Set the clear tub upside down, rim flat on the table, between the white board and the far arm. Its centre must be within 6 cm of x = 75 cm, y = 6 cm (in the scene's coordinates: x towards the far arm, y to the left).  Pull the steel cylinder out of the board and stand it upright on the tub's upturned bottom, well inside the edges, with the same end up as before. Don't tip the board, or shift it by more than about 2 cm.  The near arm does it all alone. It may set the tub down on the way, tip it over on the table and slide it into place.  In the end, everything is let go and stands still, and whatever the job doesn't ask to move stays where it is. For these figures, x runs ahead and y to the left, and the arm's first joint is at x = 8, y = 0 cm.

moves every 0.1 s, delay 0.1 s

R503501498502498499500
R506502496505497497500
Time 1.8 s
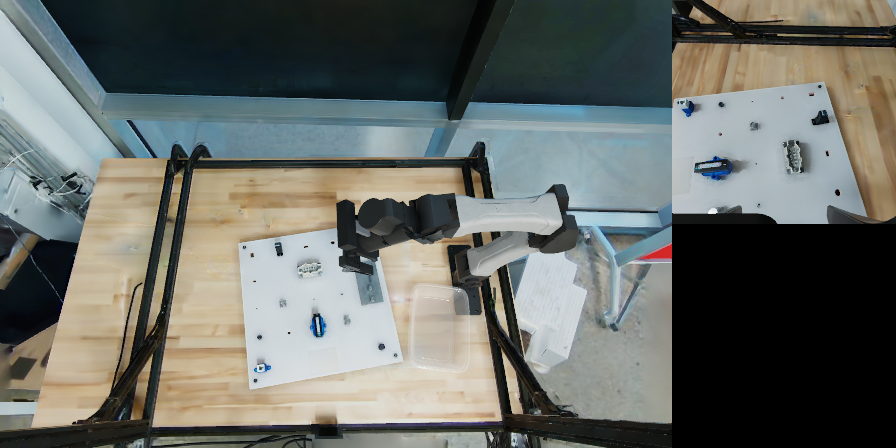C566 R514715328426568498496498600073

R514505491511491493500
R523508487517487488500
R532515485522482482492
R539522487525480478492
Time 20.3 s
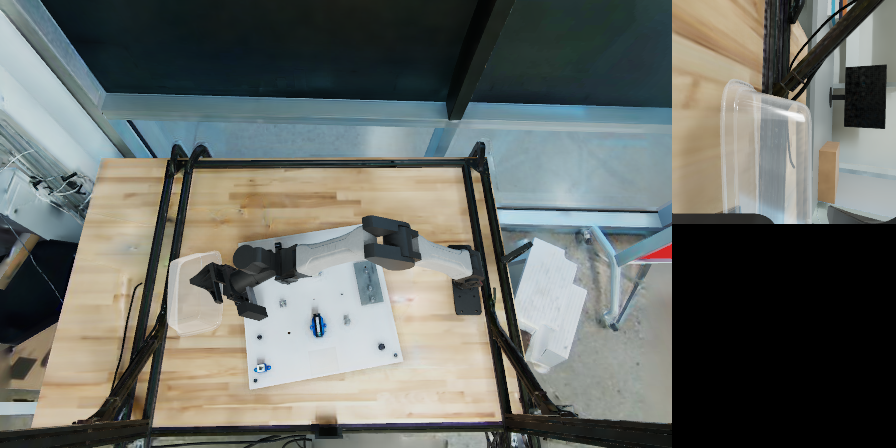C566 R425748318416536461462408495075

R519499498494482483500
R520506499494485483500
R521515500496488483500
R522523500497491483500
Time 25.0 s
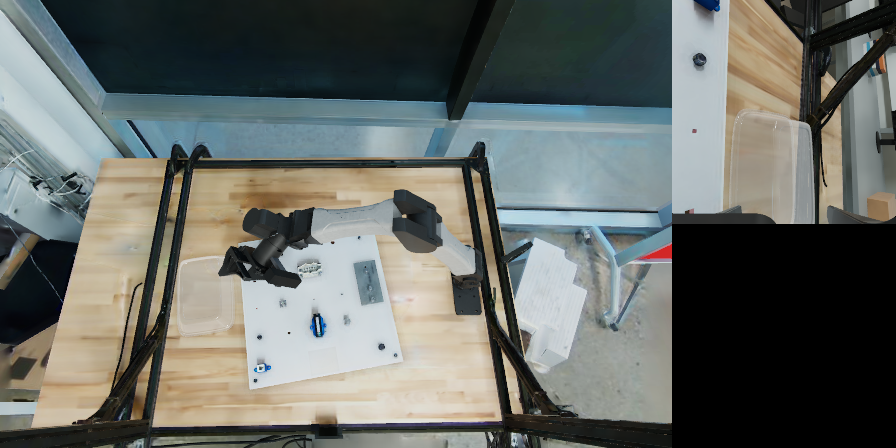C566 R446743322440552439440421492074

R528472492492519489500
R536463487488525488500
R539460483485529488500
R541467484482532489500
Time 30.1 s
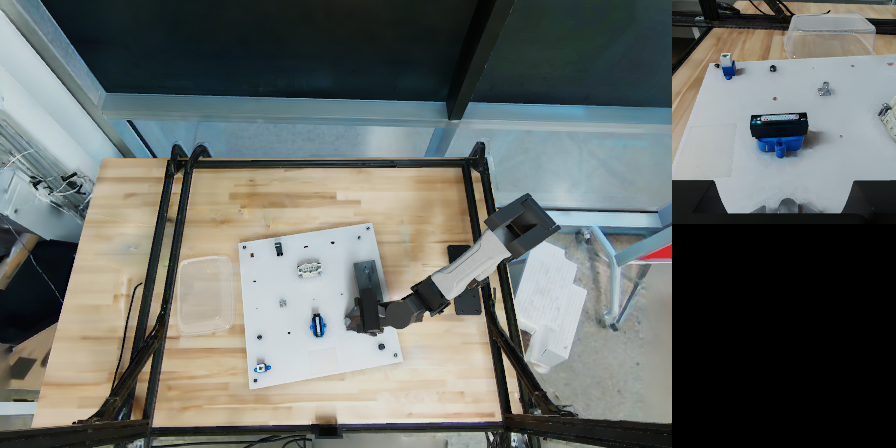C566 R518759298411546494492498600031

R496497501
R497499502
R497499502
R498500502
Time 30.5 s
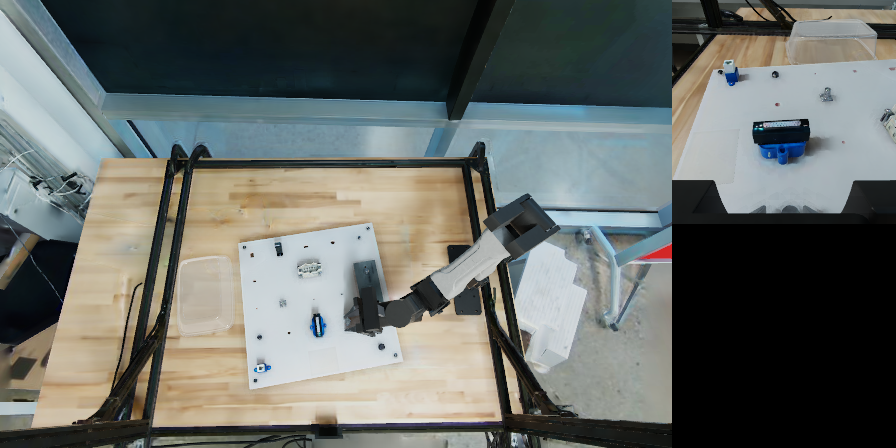C566 R516758298411544493492499600031

hold
hold
hold
hold
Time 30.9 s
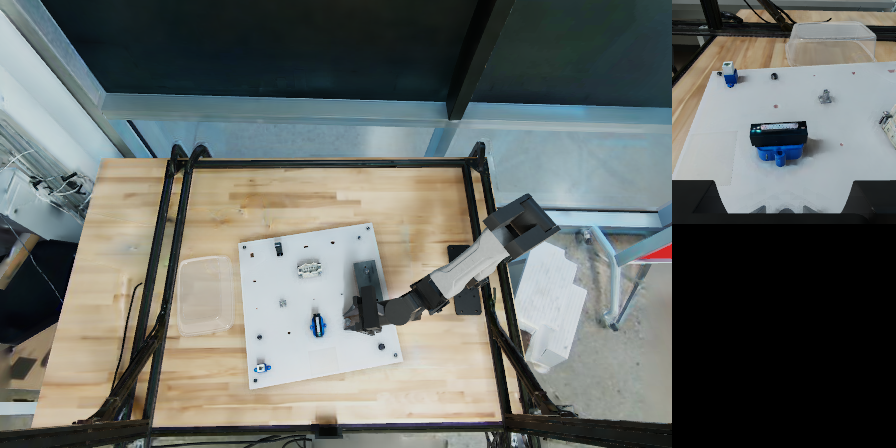C566 R516758298410544492491499600031

R500501501500501500468
R500501501500501500468
R500501501500500500481
R501501499500500499486
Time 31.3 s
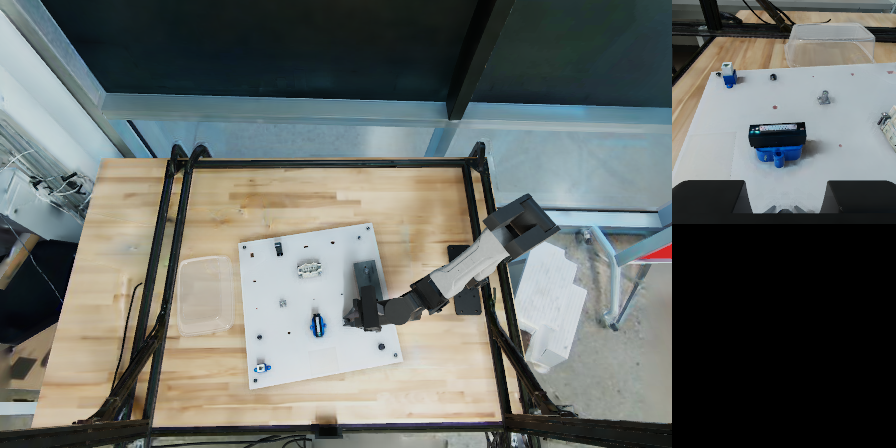C566 R516758298410544493491499600014

R501501499500500499486
R501501500500500499486
R501497500
R502492500
R502486500
R502479500
R501473500
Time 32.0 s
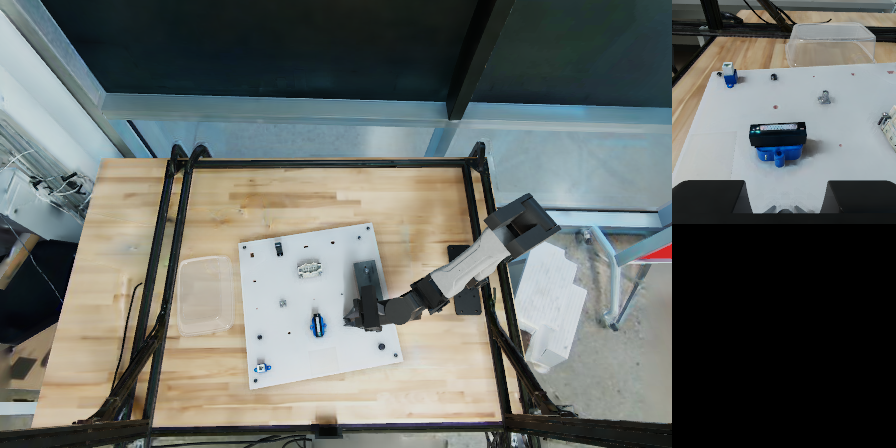C566 R516757298411544492491499600014

R500468500
R500463499501500499490
R499457499
R490447499
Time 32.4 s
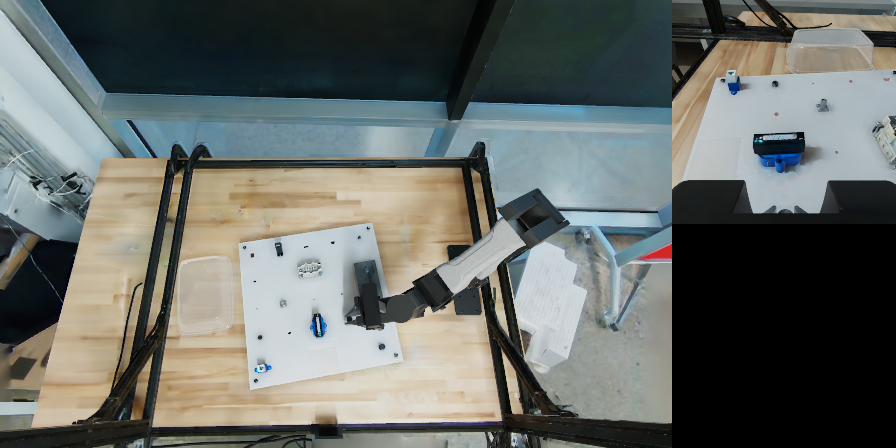C566 R517751298411546492490498599014

R482439498499500501490
R460442504
R444449512499500502490
R431470517
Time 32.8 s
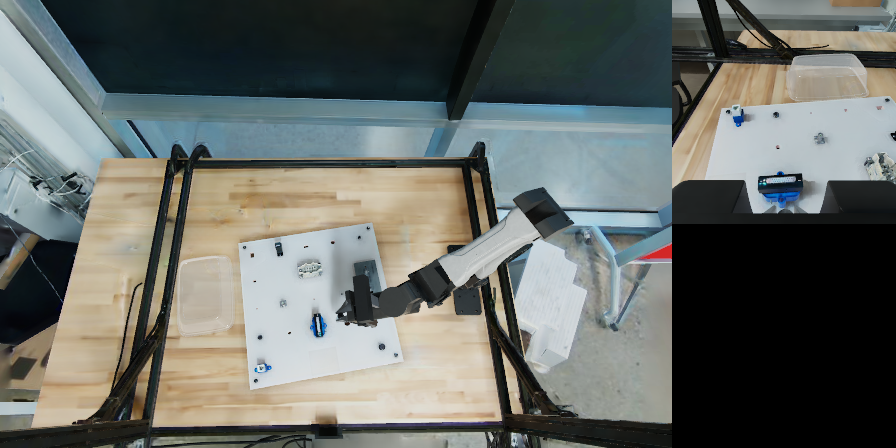C566 R505733299410543493493501600014

R428488516502498499490
R428495512502496499490
R425490510501495502490
R422481510500495504490
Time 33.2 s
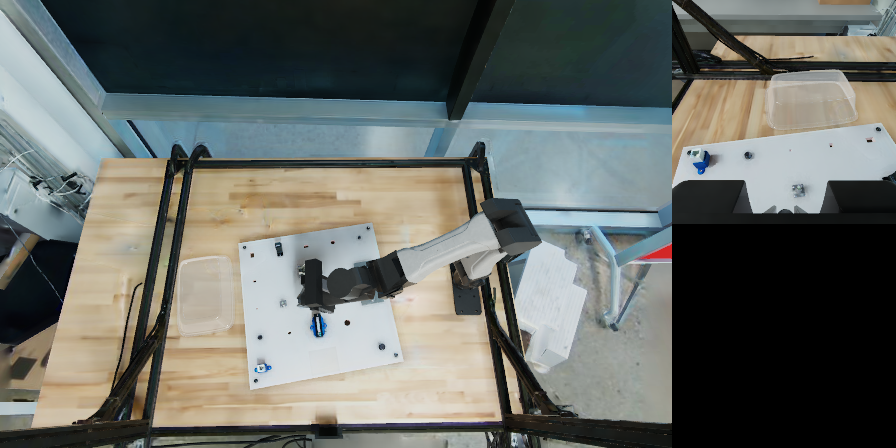C566 R485736306413548496496499600014

R420477511500496506490
R422478511500496505490
R425483511500496503490
R429488510501496501490
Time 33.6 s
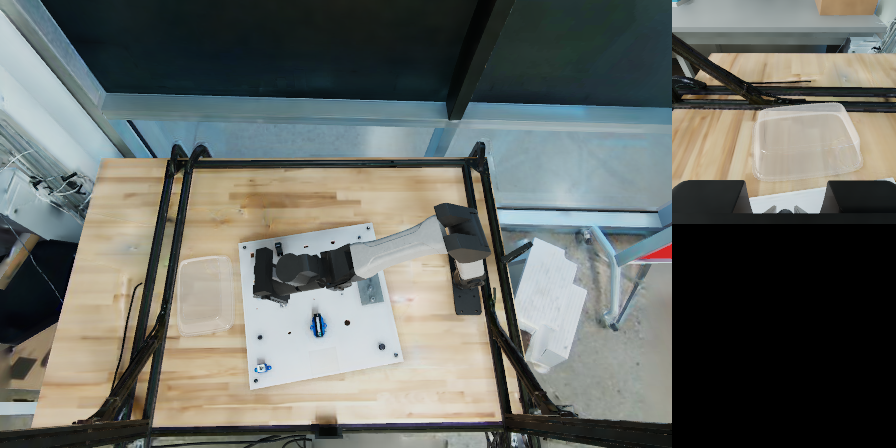C566 R459734310411545495494501600014

R432492510501497500490
R440500509
R447507508
R459513506502498498490
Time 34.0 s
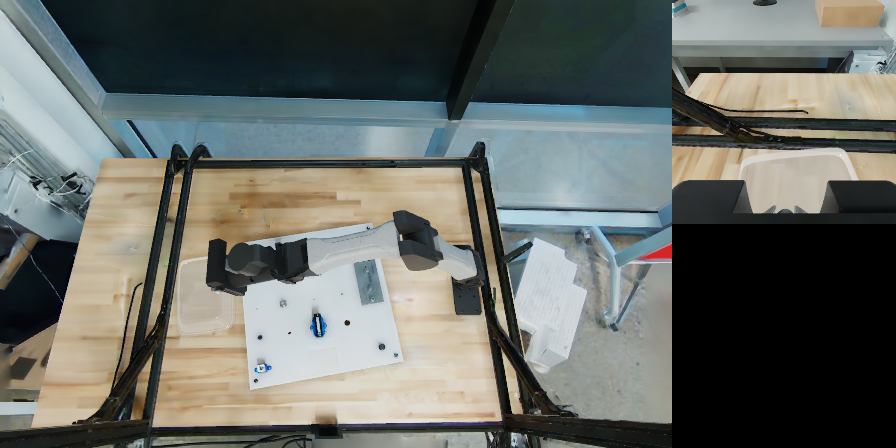C566 R435734314410543493493501600014

R467515505502498498490
R478512504502499497490
R483506503
R492498503
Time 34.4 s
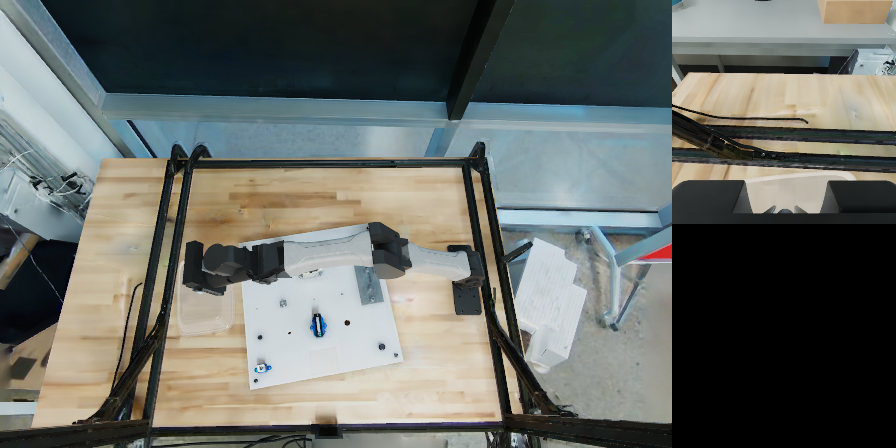C566 R423741315411545493492501600014

R498493503
R502492503
R500491503
R499490503
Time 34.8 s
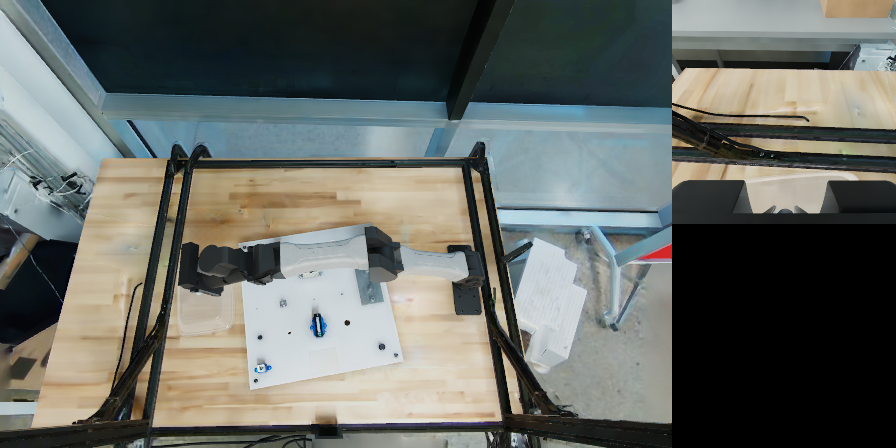C566 R422743315412547493492501600014

R498489503
R498490503
R499494502
hold
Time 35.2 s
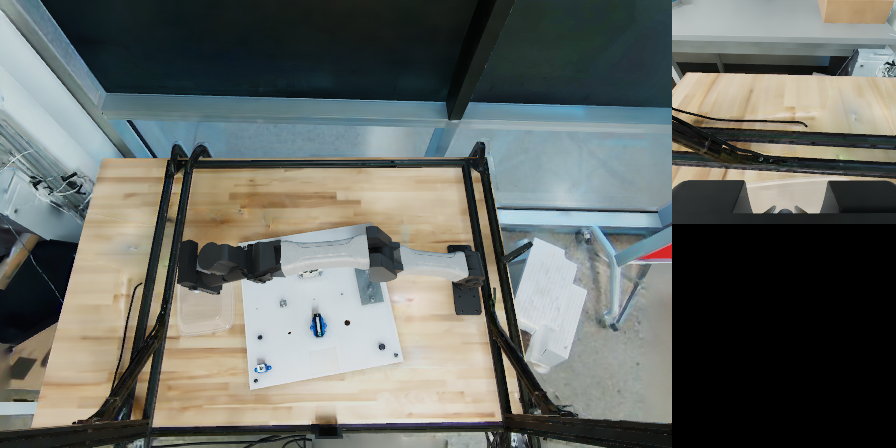C566 R421739316411545493492500600014

R500502500
R500502499
hold
hold
